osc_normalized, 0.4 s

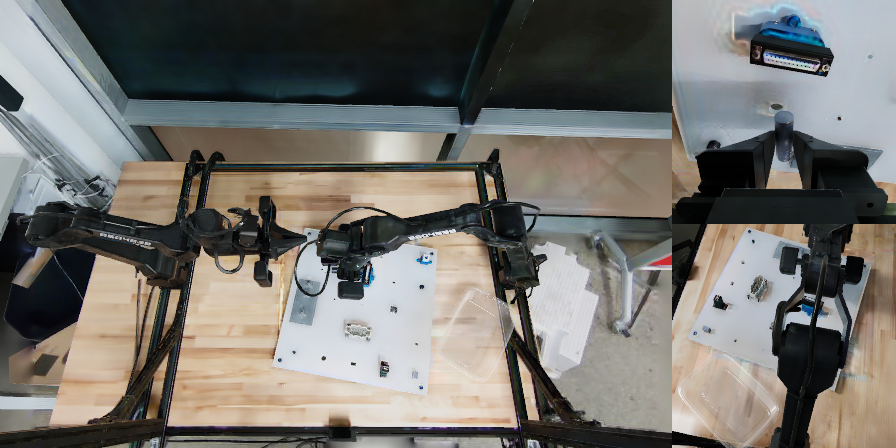R 458 -5 83, 29 -1 -96, 0 100 -1, 15. Camera 469 302 1031, 1 -42 -91, -100 -1 0

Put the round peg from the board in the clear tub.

[-0.334, 0.099, 0.149, -0.016, 0.039, 0.193, 1.00]
